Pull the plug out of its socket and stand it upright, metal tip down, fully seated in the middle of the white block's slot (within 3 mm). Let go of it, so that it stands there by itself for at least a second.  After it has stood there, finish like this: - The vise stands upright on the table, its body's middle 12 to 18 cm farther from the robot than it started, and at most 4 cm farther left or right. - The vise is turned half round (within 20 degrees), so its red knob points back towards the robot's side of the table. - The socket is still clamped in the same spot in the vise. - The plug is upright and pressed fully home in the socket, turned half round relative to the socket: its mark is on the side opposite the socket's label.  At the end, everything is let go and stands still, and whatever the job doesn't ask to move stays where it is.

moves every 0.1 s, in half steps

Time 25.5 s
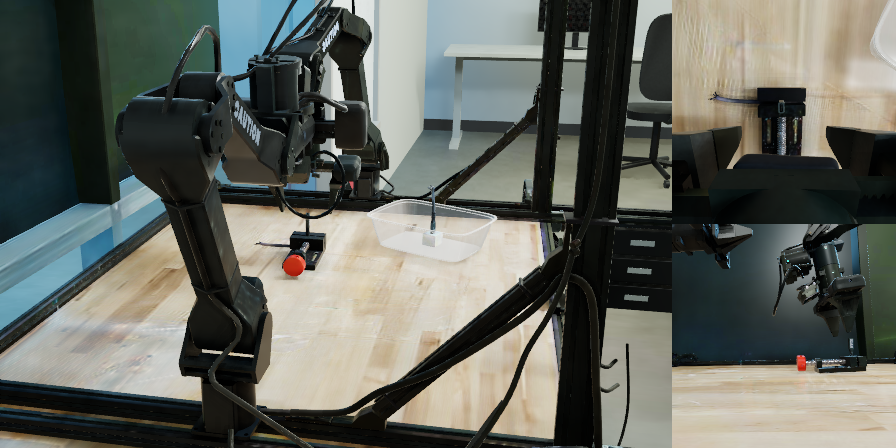C518 R482611591503598520598501482080

R495514496511498498500
hold
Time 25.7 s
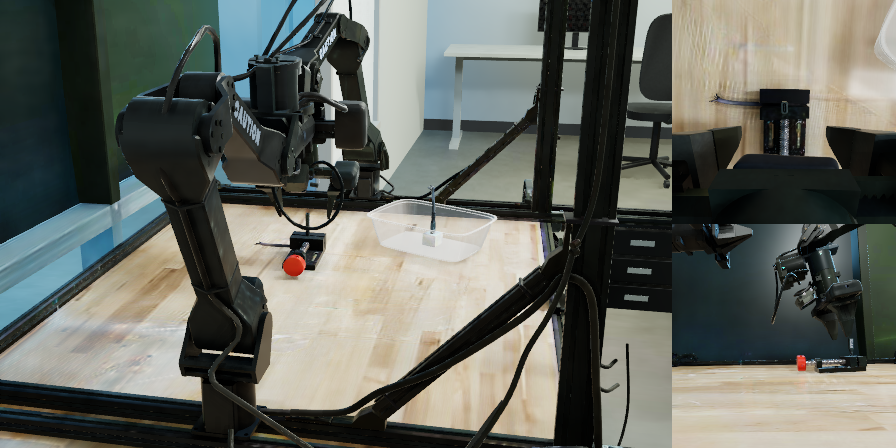C518 R482612591503597522598501483080

hold
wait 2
R502526503502500499500
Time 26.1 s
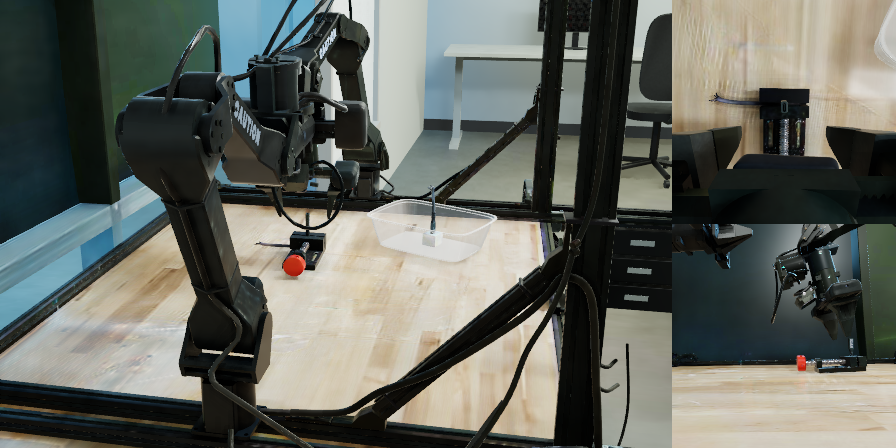C518 R482612591503598522598501483080

R501550509504500500500
R500560512506502499500
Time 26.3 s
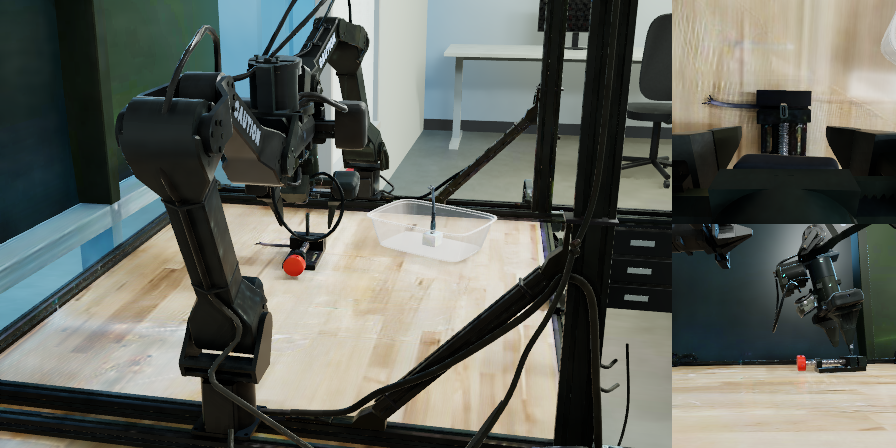C518 R482618592503597523598501483080

R501552509506500499500
R501536506
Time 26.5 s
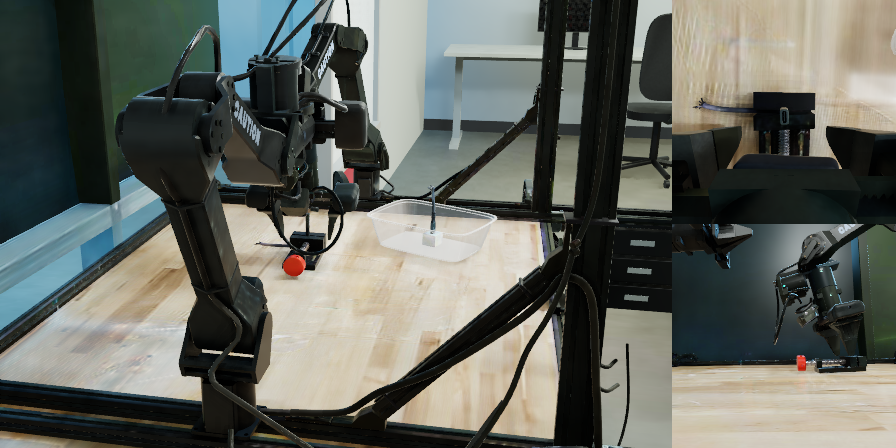C518 R482623593504597525598501482080

R501530506
R500526504
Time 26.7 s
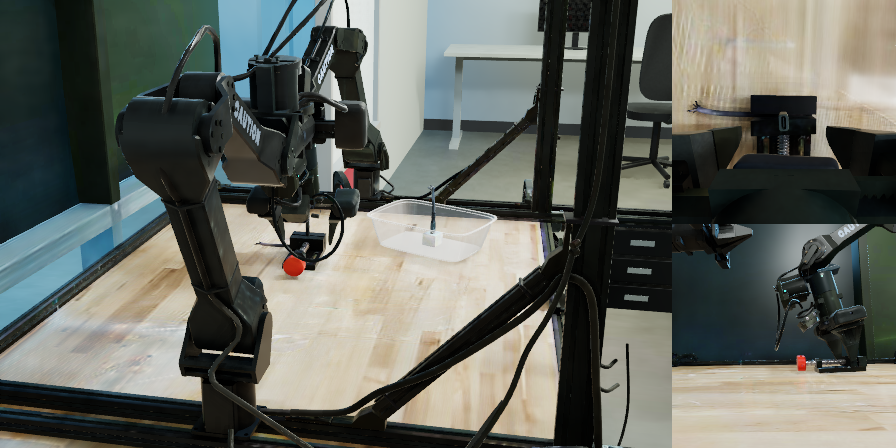C518 R483625593504597525598500482080

R501526506503502501500
R499516503
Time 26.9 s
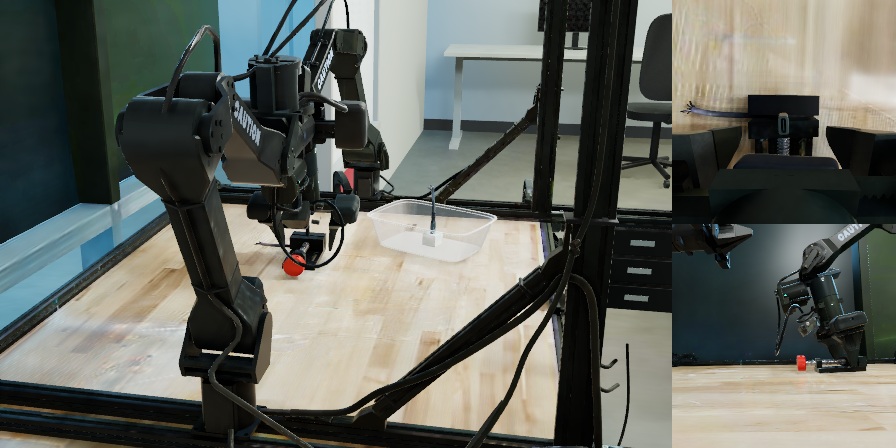C518 R483627593504597525598501482080

R499510503
R501508502
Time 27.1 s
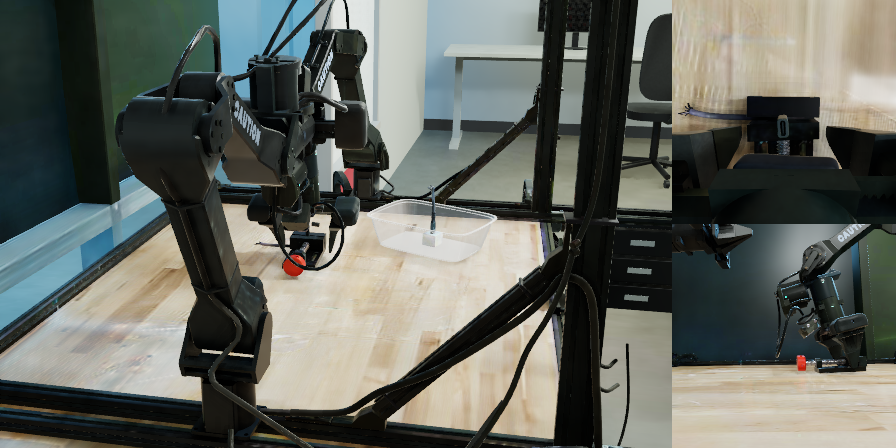C518 R483628594504597526598501482080

R501506502502500499465
R499502503502500499465
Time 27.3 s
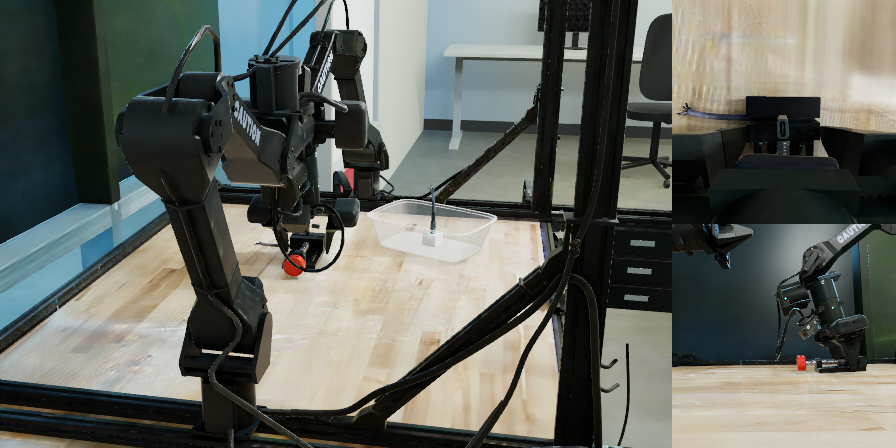C518 R483629594504597526598501482064

R498500501500500500477
R500502500500500500486
